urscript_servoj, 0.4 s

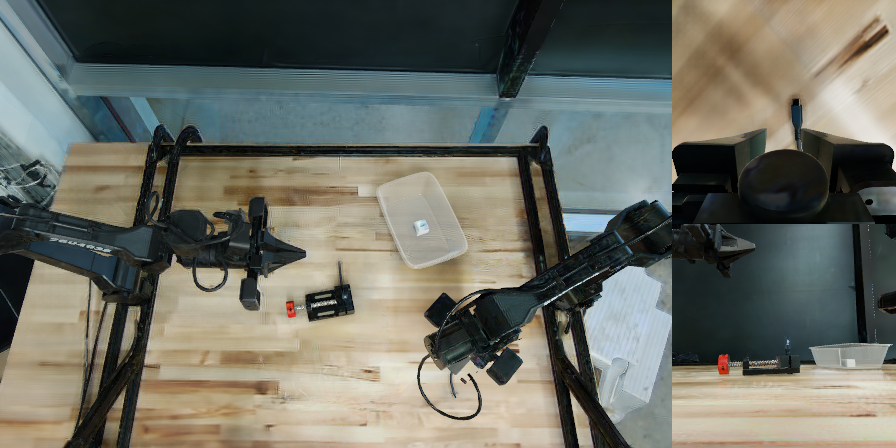R joints 26 90 53 -54 0 -20, 224 110 48, 0 0 -100, -72 69 0, 30. Camera 467 297 1029, 1 -42 -91, -100 -2 -1
servoj([0.4622, 1.5768, 0.9327, -0.9360, 0.0054, -0.3440])
rq_move(158)

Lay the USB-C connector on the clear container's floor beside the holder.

servoj([0.5075, 1.5940, 0.8621, -0.8478, 0.0042, -0.3494])
rq_move(159)
